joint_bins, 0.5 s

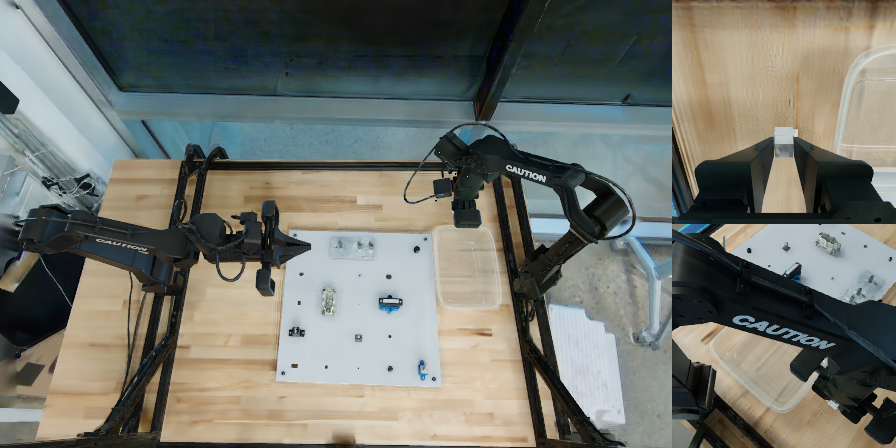R joints -51 92 60 -58 0 -51, 167 -206 70, -1 1 -100, 0 100 1, 18. Camera 469 298 1038, 2 -42 -91, -100 -2 -1

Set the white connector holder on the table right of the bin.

128 135 115 149 128 128 0
